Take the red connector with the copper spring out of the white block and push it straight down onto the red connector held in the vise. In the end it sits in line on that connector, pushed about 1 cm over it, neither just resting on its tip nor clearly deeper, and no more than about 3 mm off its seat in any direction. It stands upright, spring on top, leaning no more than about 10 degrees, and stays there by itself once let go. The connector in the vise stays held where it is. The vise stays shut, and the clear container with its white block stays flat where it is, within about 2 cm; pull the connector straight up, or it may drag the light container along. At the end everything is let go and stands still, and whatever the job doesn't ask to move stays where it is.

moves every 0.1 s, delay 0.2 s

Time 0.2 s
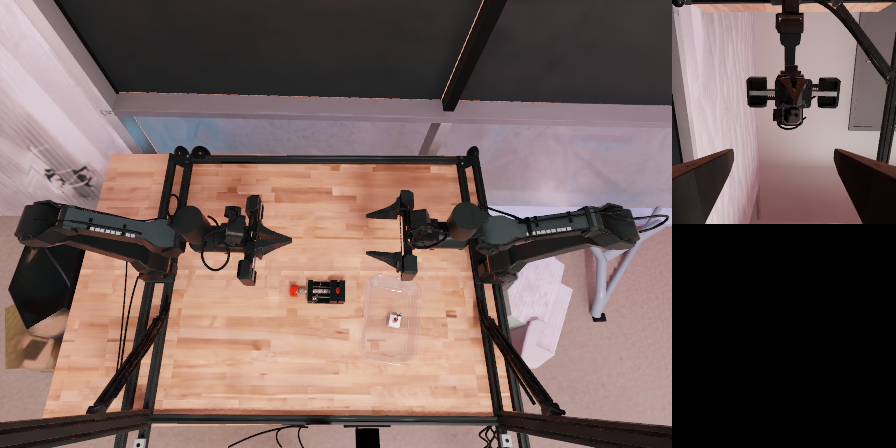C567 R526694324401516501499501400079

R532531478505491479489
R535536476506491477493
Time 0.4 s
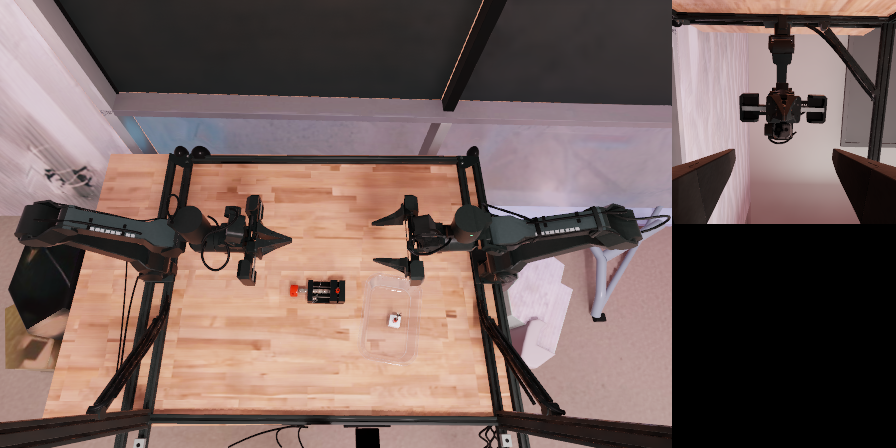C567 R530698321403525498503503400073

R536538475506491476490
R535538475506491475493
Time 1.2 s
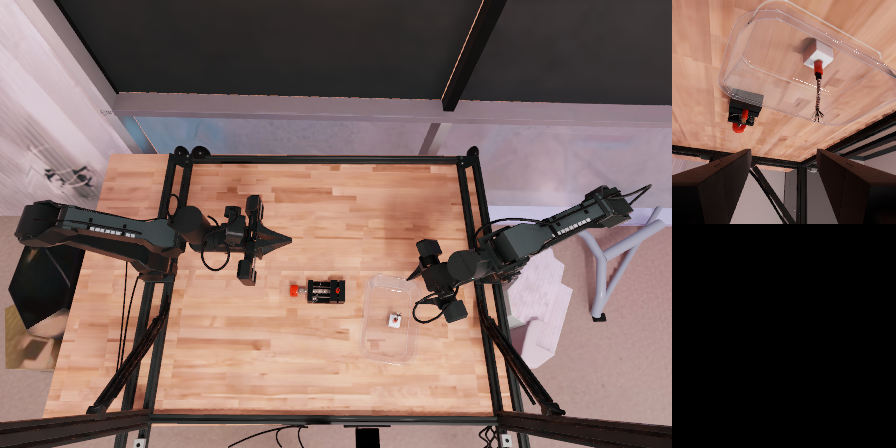C567 R556731301443581484533505406048

R500531490503495486494
R497522493502496490500
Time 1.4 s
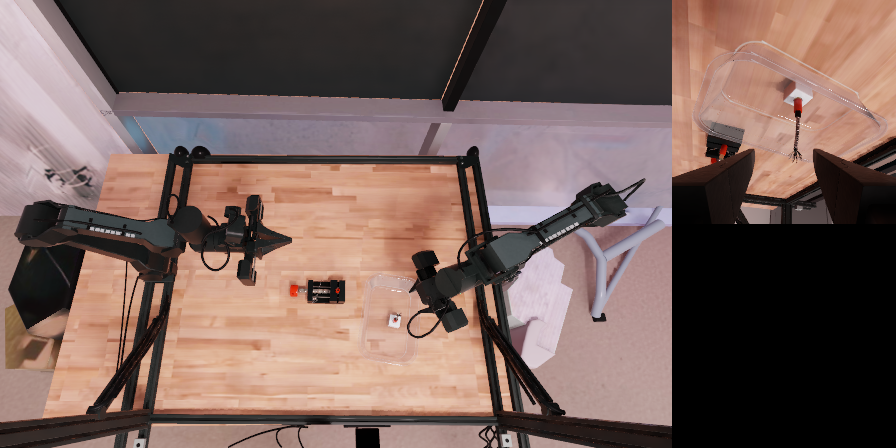C567 R558739297457589483538501408043

R497510498501498495500
R499504500
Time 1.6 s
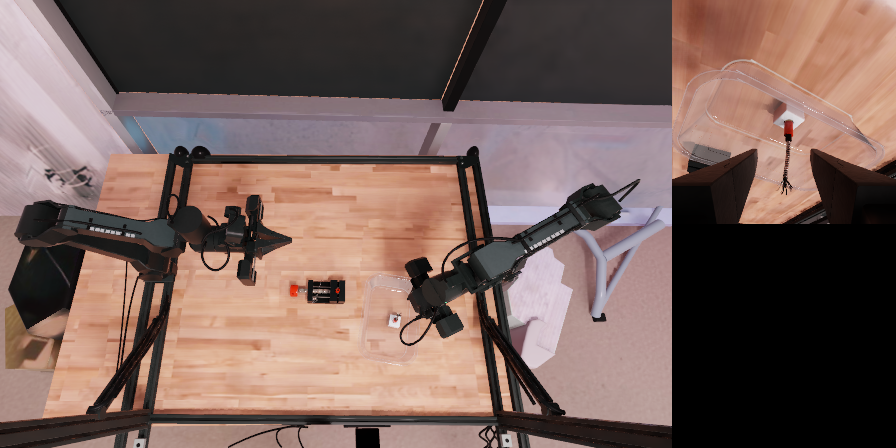C567 R558744296464592484540500409041

hold
hold
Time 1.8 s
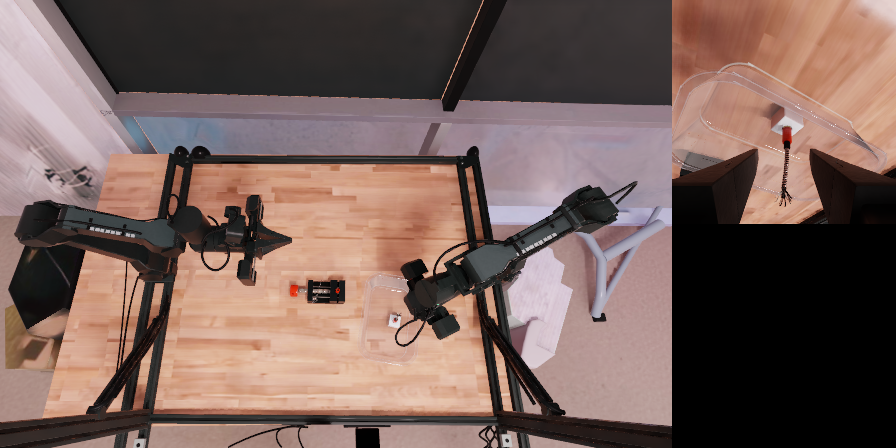C567 R558745296465592484542500409041

R495506496500499500493
R490511493500499500493
R487516492500499500490
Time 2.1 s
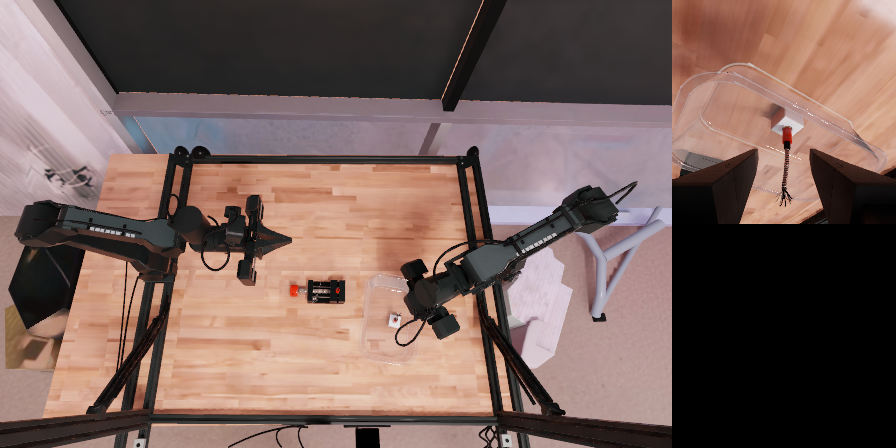C567 R557746295465592484542500409038

R486520492500500500493
R488519494500500500492
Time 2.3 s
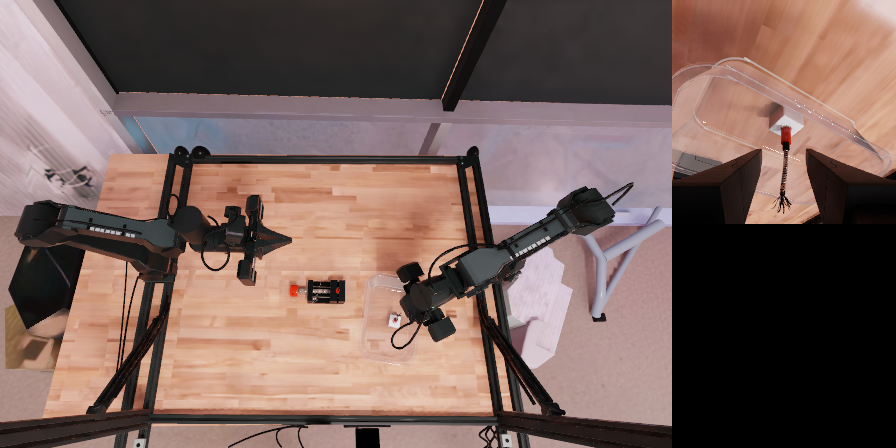C567 R554748294465592484542500409032

R490517495
R493513497
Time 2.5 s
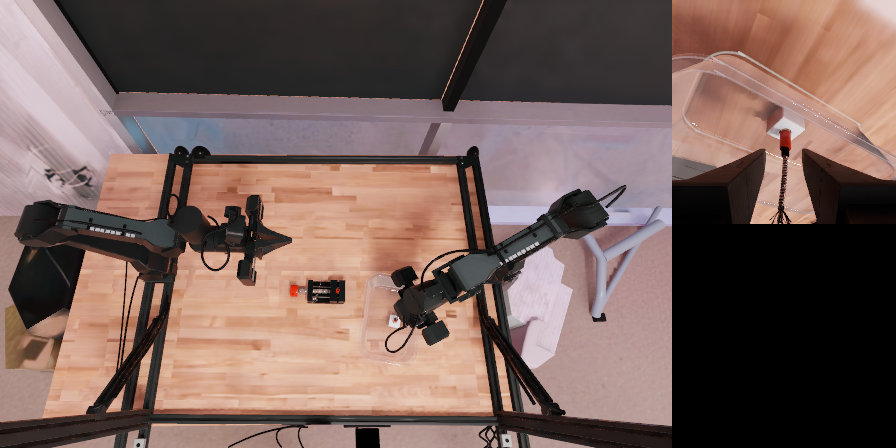C567 R552752292465592483543500410027

R495511498
R498507499
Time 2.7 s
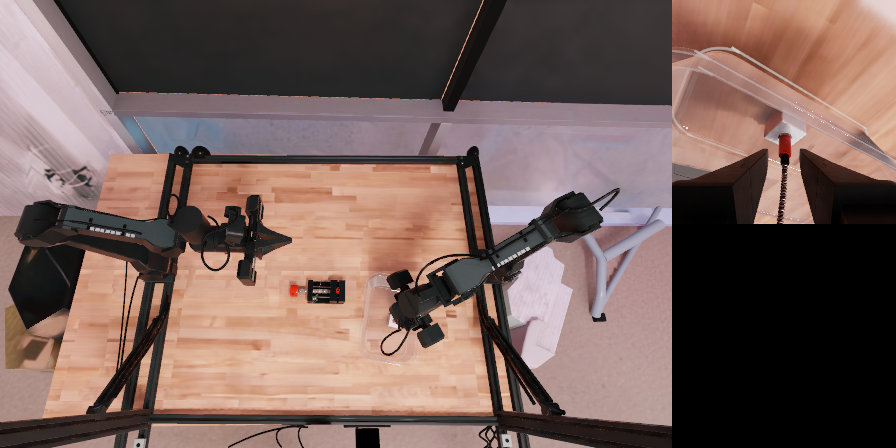C567 R550755292465592483543500410024

R499505499
R499503500
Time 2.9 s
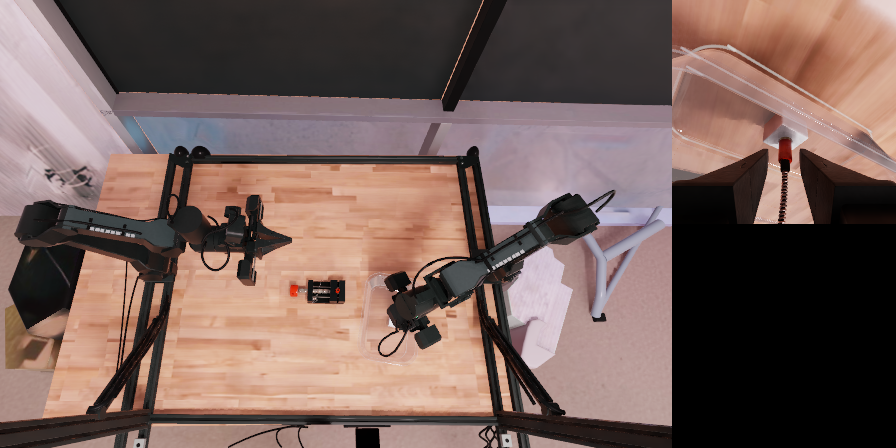C567 R549757291465592483543500410024

hold
hold
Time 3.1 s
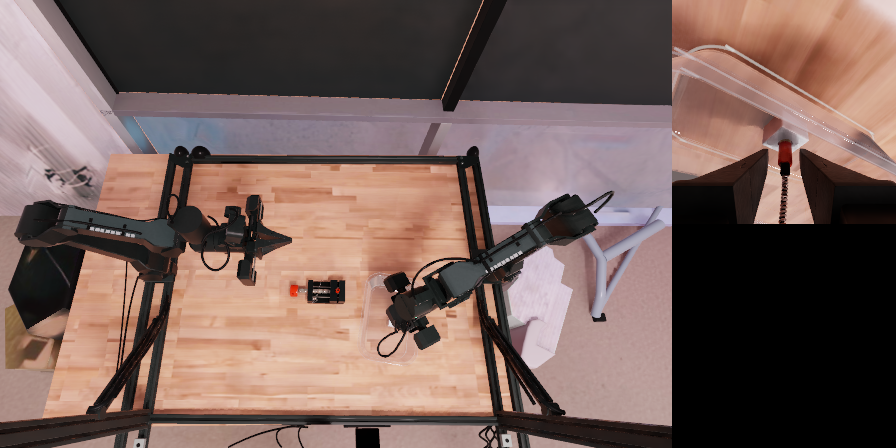C567 R549757291465592483543500410024

hold
R501500500500500500476
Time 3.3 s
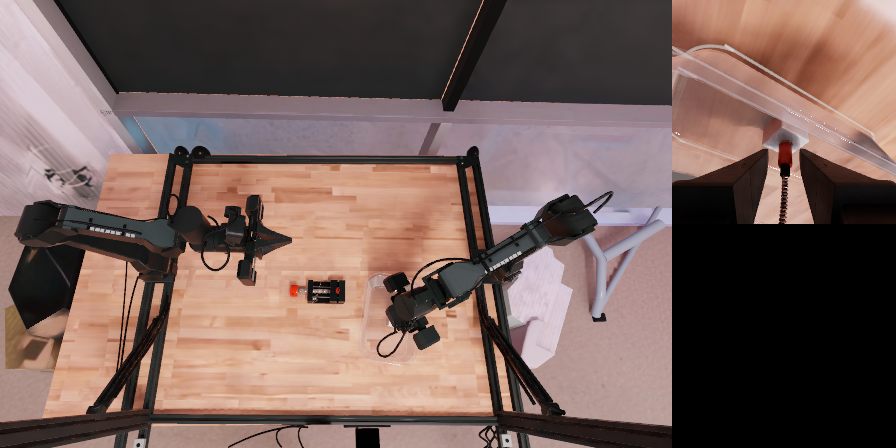C567 R549757291465592483543500410024

R501500500500500500476
R500500500500500500488
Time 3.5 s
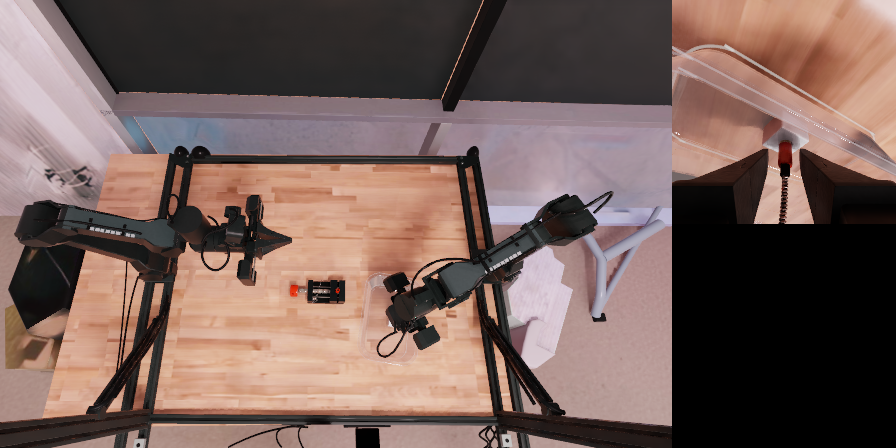C567 R549757291465592483543500410013

R500500500500500500491
R500500500500500500491
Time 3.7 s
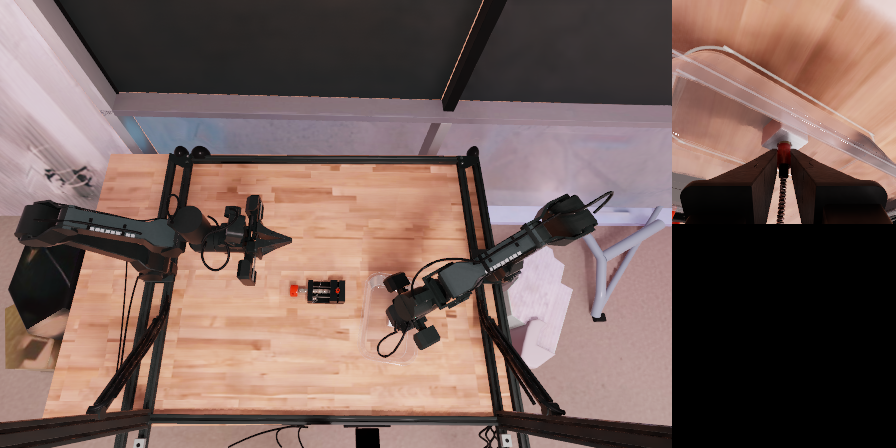C567 R549757291465592483543500410010

R500500500500500500491
R500494500
R500489500
R499479500
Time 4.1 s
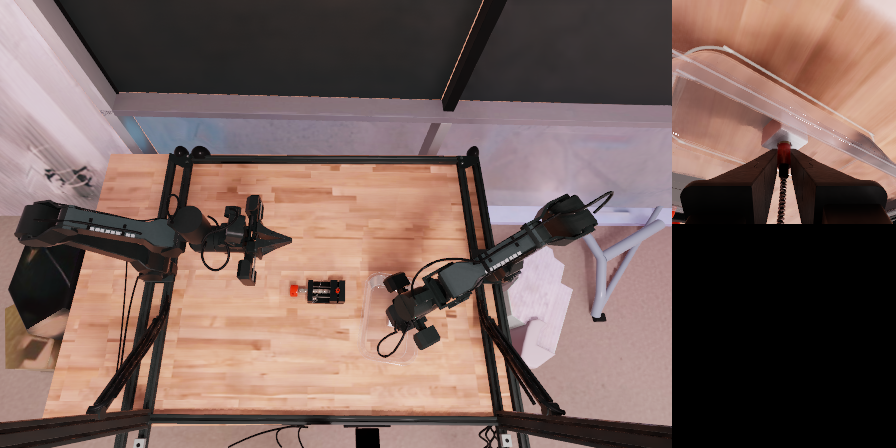C567 R549757291466592484543500410010

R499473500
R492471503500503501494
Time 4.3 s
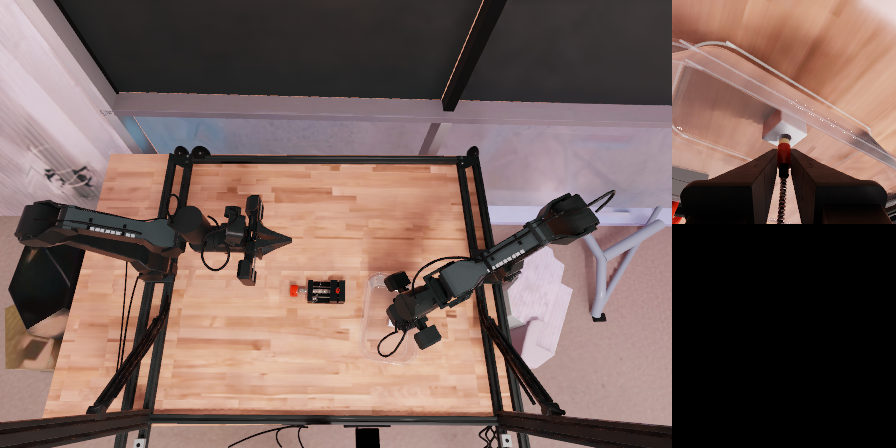C567 R549754291466593484543500410007

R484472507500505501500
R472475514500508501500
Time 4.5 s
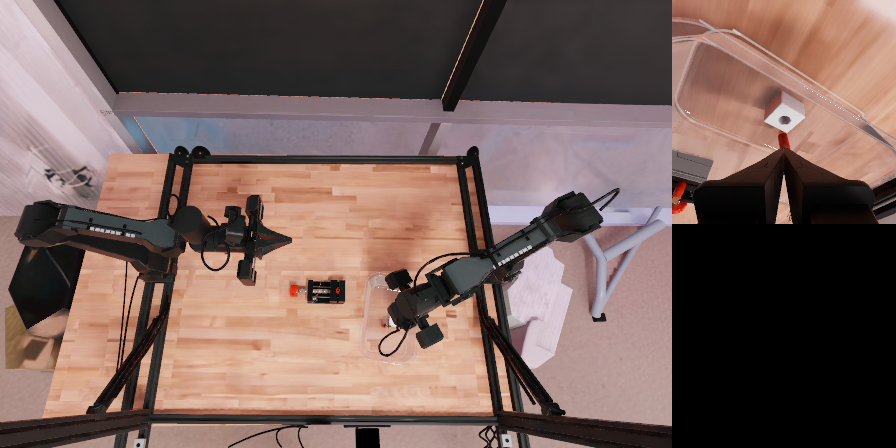C567 R548746292465592484541500409000

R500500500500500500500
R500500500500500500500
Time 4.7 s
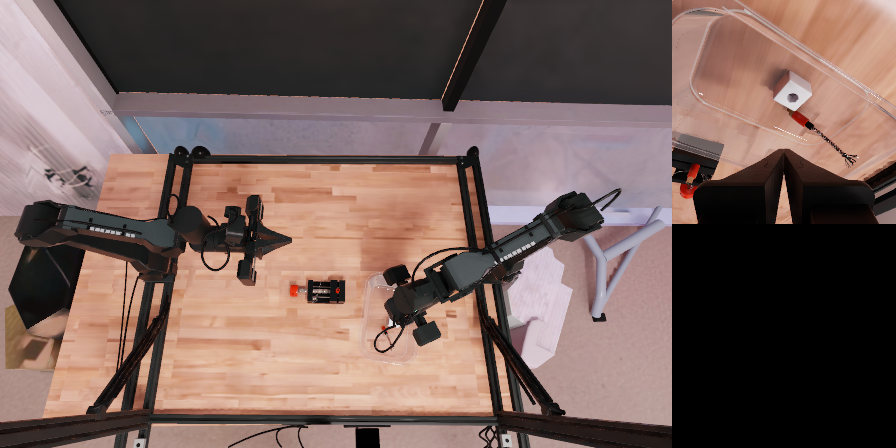C567 R543742294464592485537500407000

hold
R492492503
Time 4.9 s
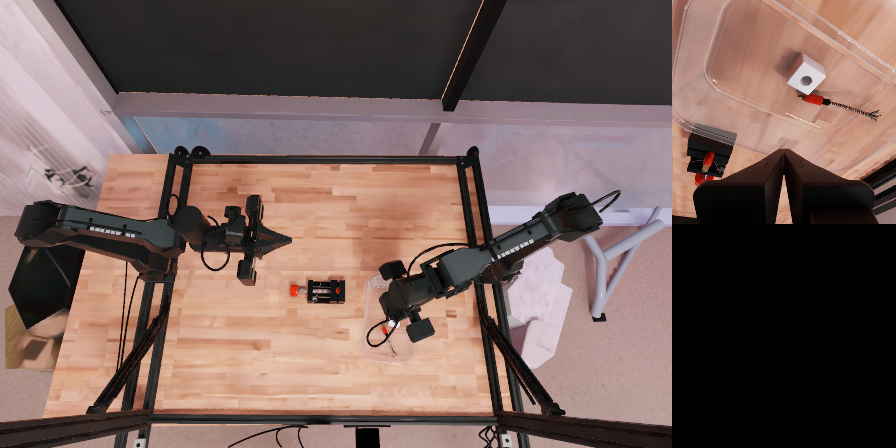C567 R545744293465593485538499407000

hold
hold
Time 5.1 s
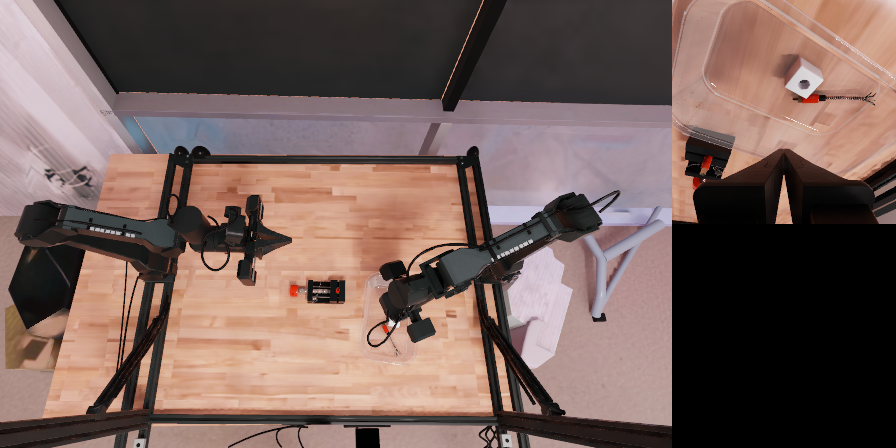C567 R543742294464592486537500407000

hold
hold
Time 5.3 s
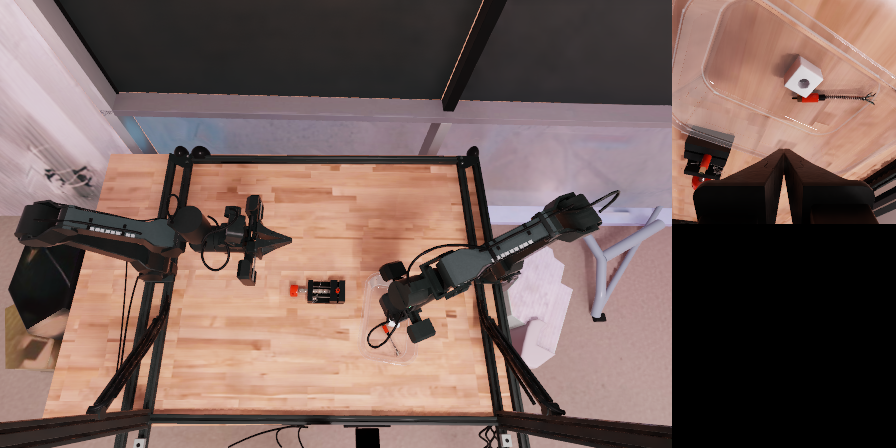C567 R543742294464592486537500407000

R501501497500507499520
R501502495500513499520
R501504491500524498515
R501505488500530498500
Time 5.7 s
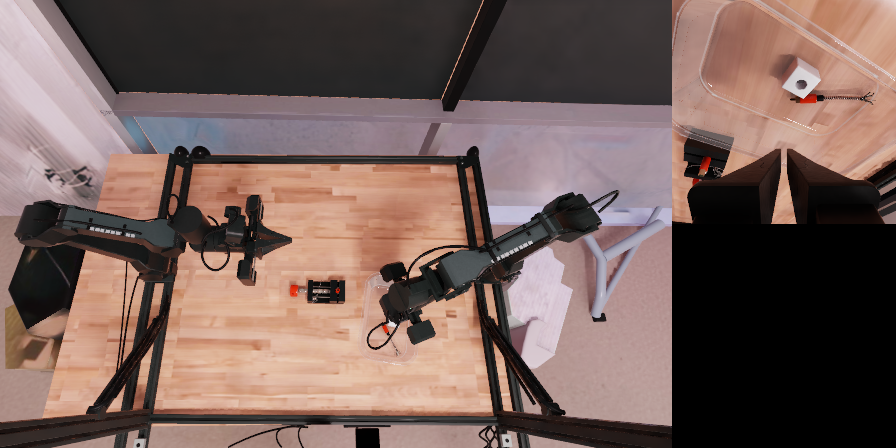C567 R544743292464593490525500403019

R501506485500537497500
R501508485500540497500
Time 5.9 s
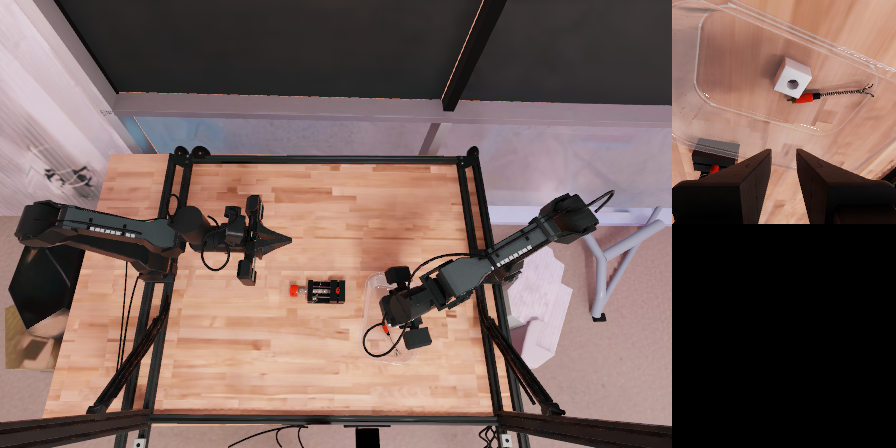C567 R544744290464593496509500400019

R502510485500541497500
R503511485499542497500
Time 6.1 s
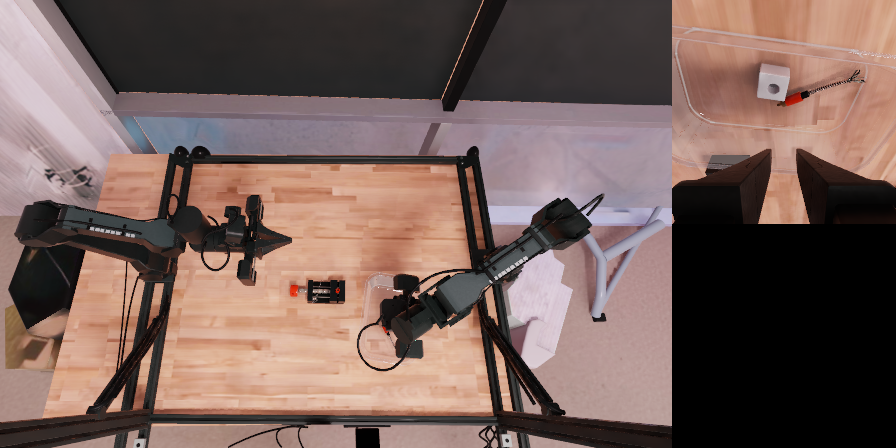C567 R543746288466594507481500402019

R502513487499543497500
R501515489500542497500
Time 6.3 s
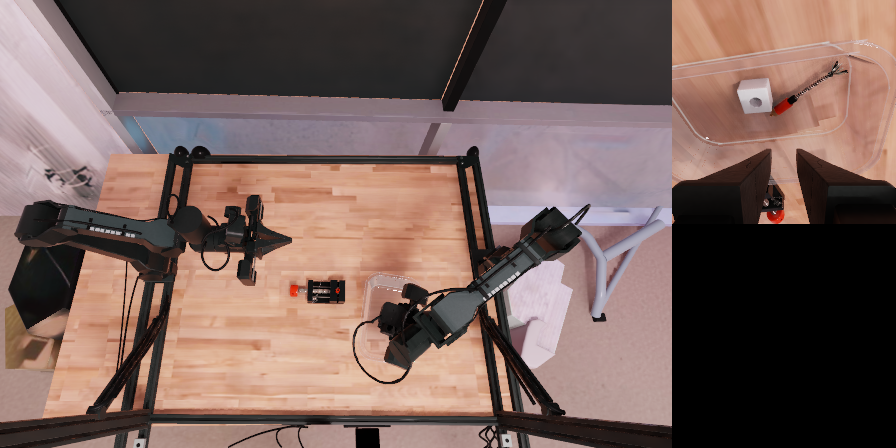C567 R544748285472595516454501411019

R500516494500538497500
R500514497500533497500
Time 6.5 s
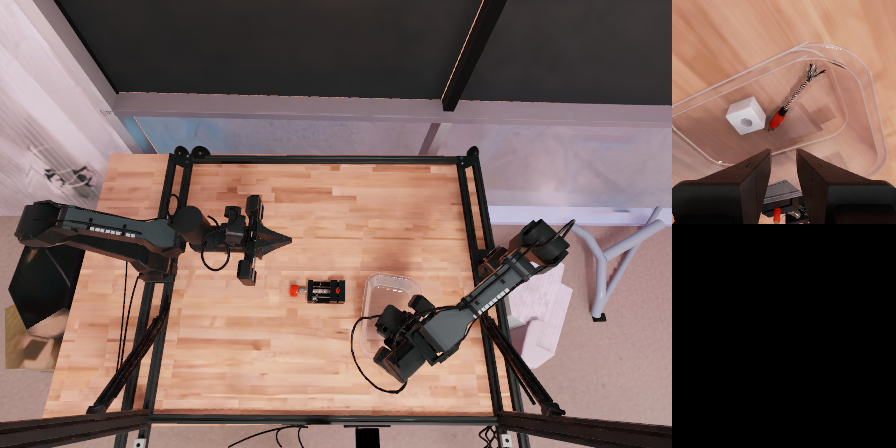C567 R544751283479595523430502429019

R500511500500524498500
R500508501500518498500
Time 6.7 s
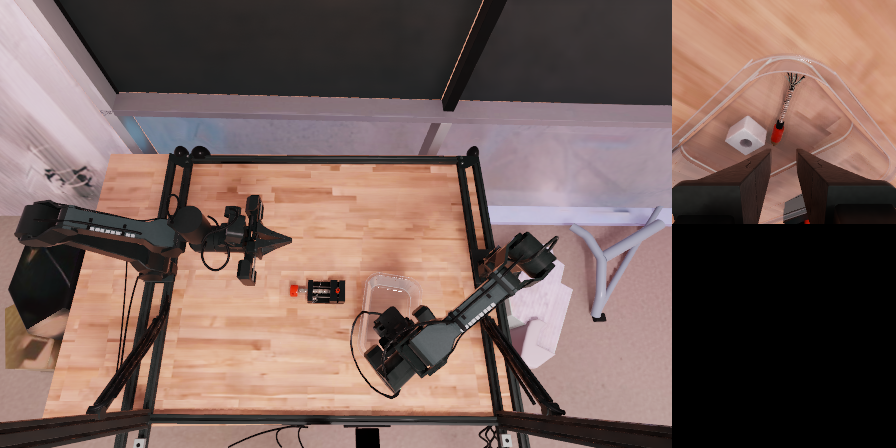C567 R543754283487595528415504447019

R500504501500509499500
R500500500499503500500
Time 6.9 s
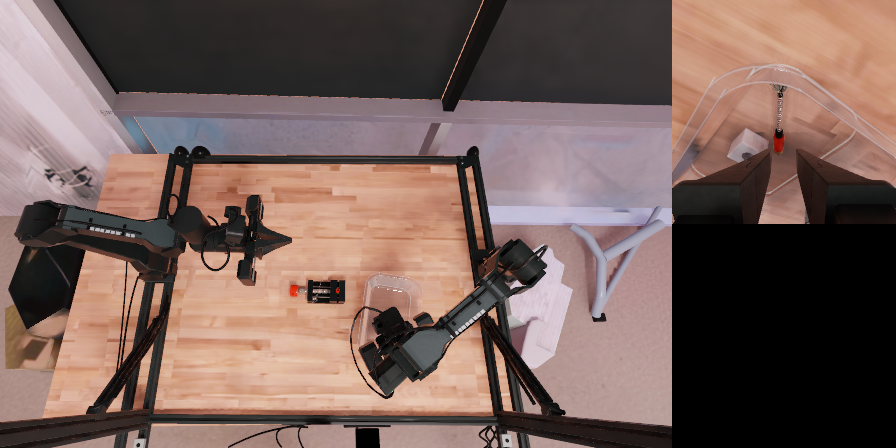C567 R543756283492595529409505458019

hold
hold
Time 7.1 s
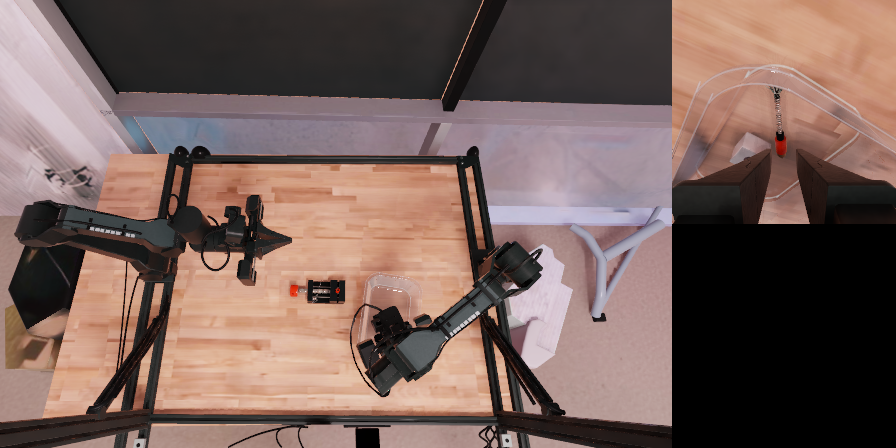C567 R543757283493595529408505461019

hold
hold
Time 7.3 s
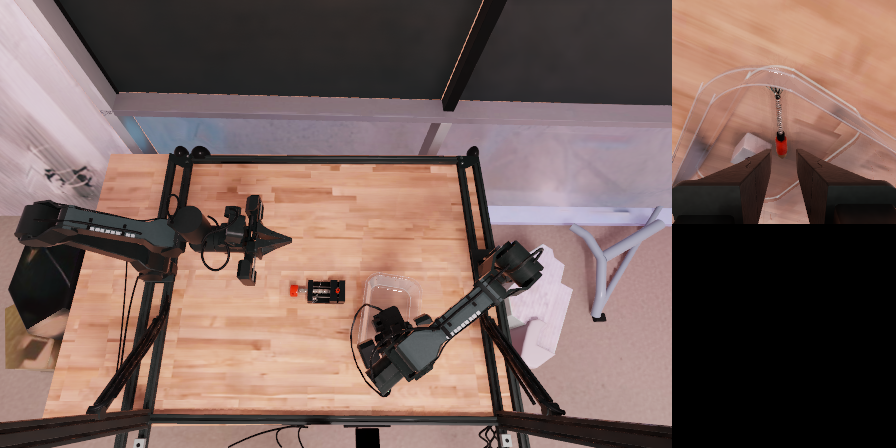C567 R544756283493596529408505461019

R499502501
R499505502
R500506502
R501506502
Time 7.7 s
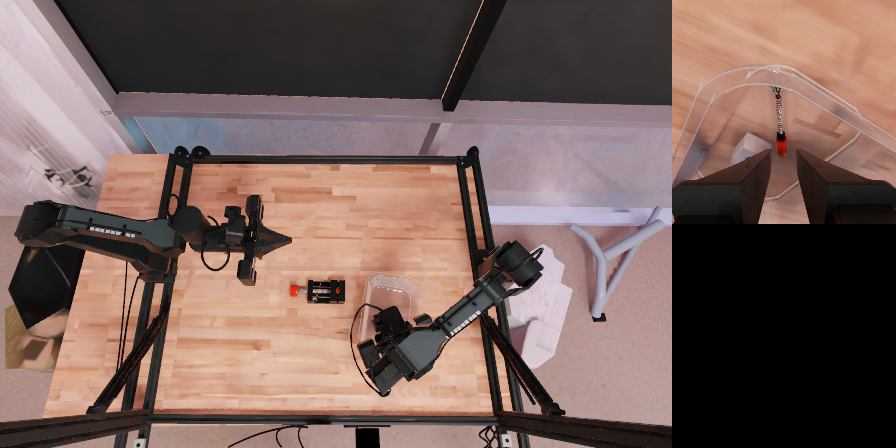C567 R544757284493596529408505461019

R500505502
R500506502
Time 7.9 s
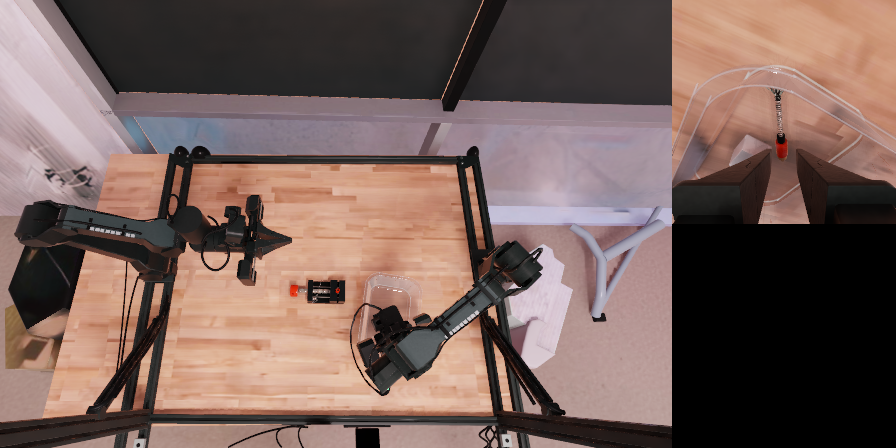C567 R543758284493596528408504461019

R499506502
R499504501
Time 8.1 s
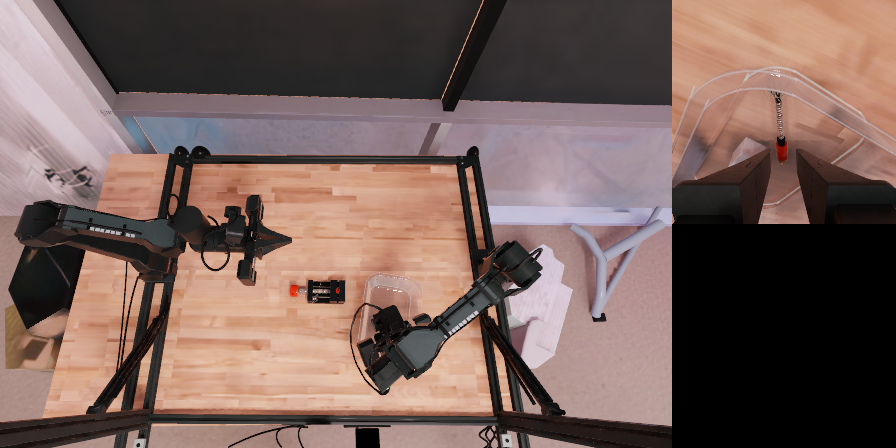C567 R544760284493596529408505461019

R500504502
R500505502
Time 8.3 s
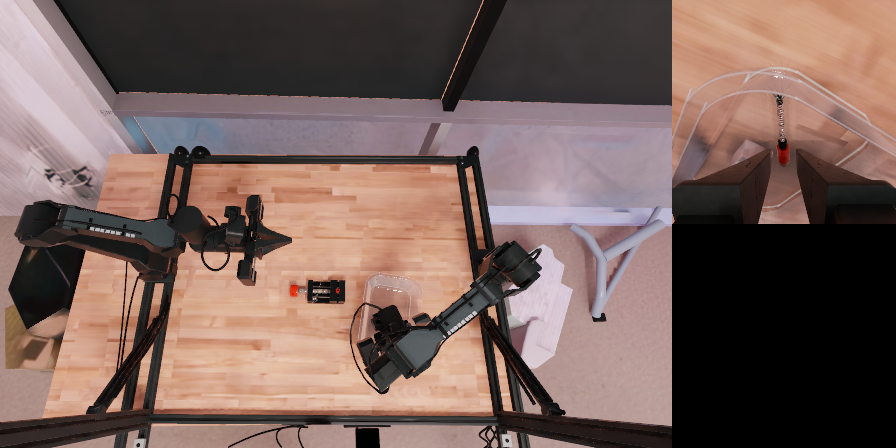C567 R543760285493596528408505461019

R500506502
R499506502
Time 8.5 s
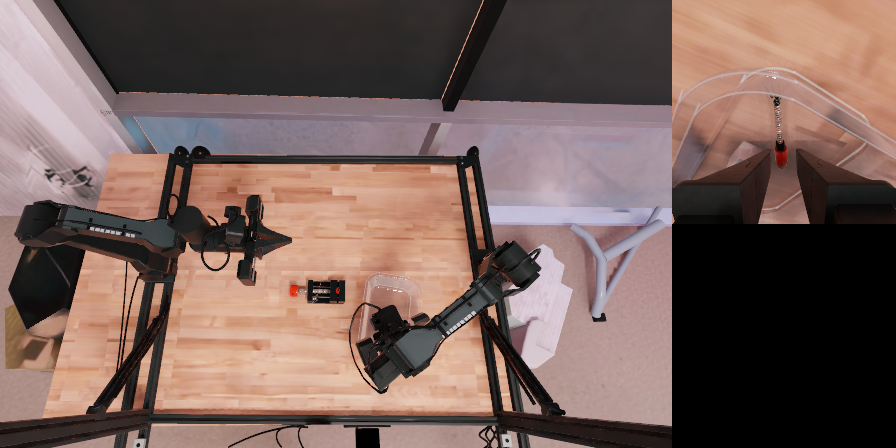C567 R543761285493596528408505461019

R499506502
R500505502
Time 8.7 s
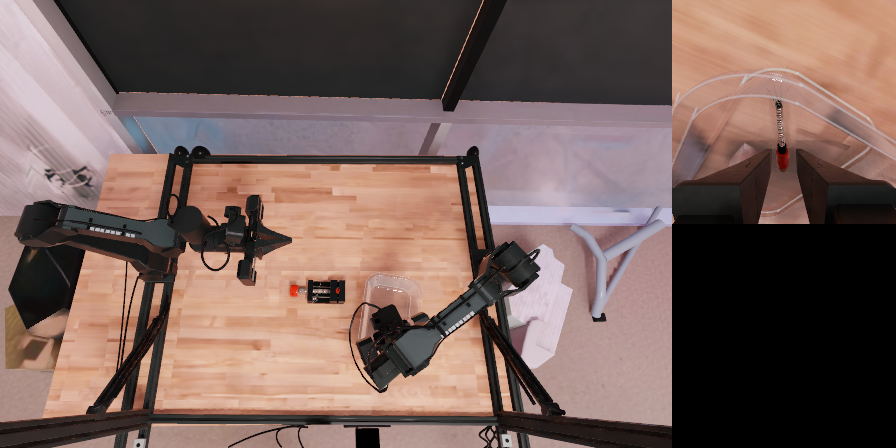C567 R543762285493596529408505461019

R500504501
R500502501
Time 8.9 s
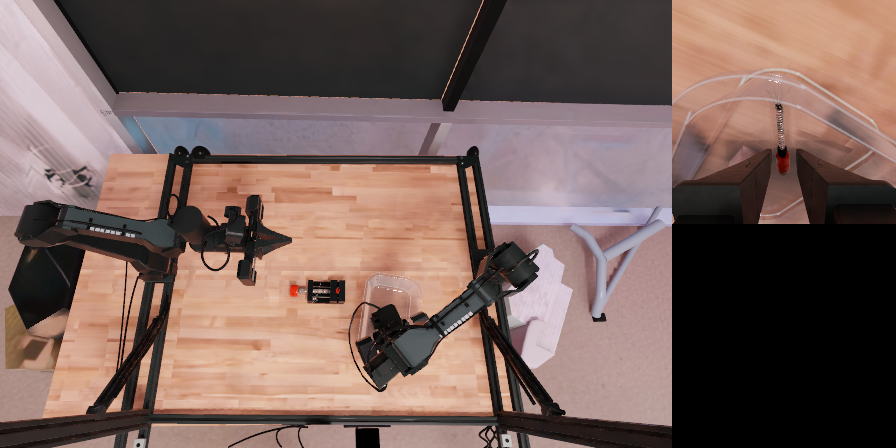C567 R543763285493596528408505461019

hold
hold
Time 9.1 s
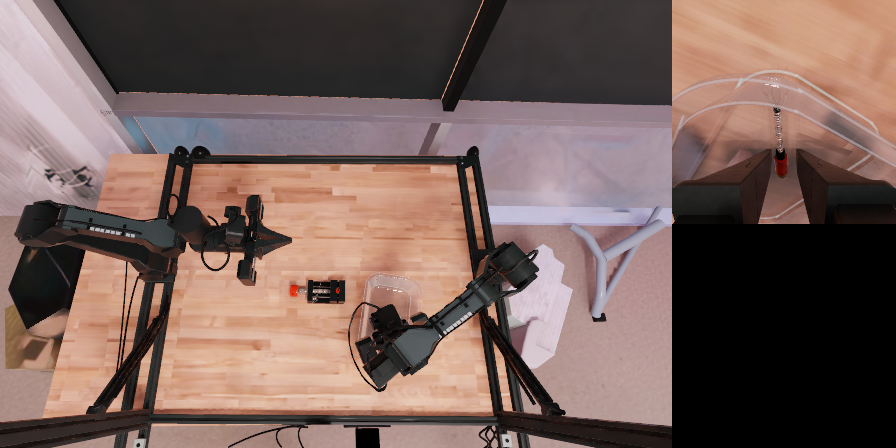C567 R543764285493596528408505461019

hold
R500500500501500500481
R500500500501500500481
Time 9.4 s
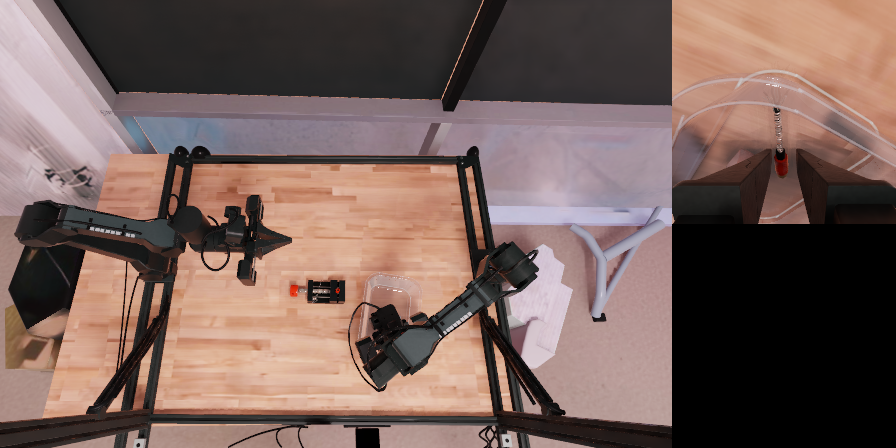C567 R543764285493596528408505461019

R500500500500500500491
R500500500500500500491
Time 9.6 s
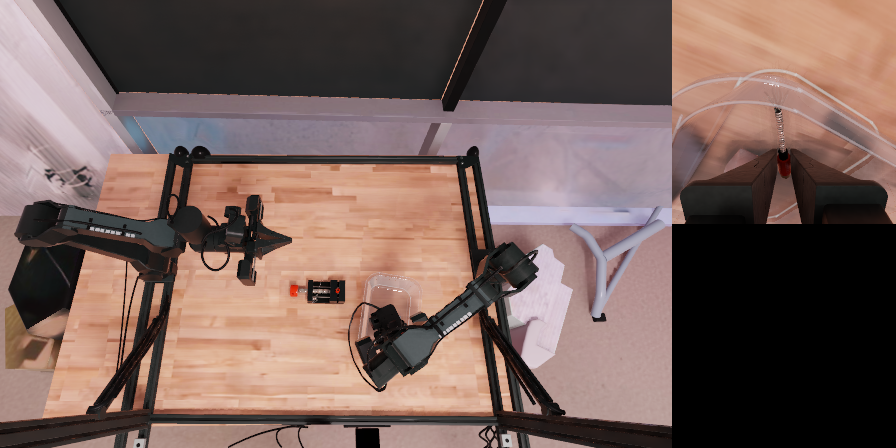C567 R543764286493595529408505461010

R500500500500500500491
hold
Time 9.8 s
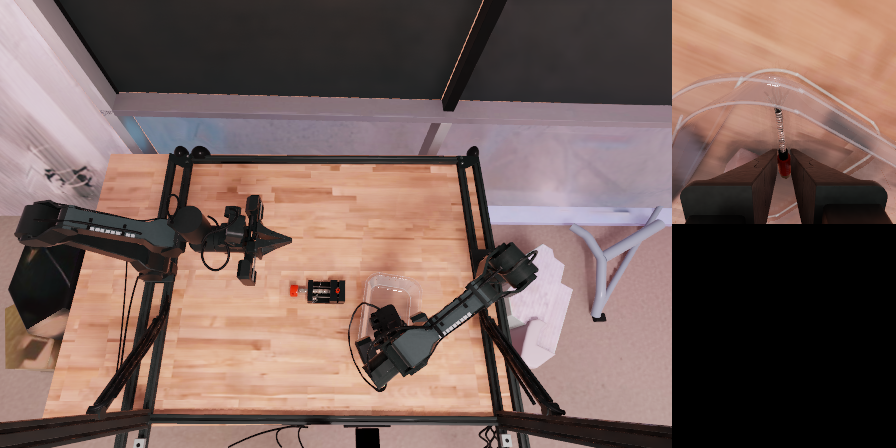C567 R543763286493595529408505461010

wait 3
R500495500
R500490500
R499481500498502500491
R497473499495505501491
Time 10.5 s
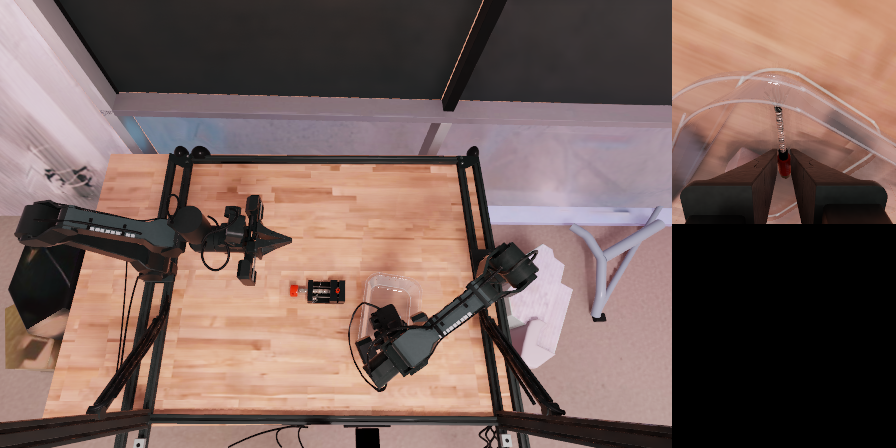C567 R543762286493595529408505461010

R494468500493506502491
R492466500493507502491
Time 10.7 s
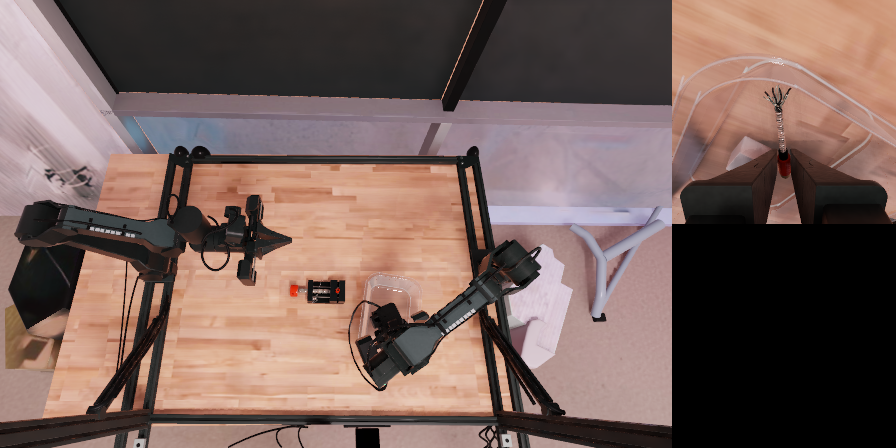C567 R543757286494596527407504463010

R489471501494506501491
R486475502495505501491
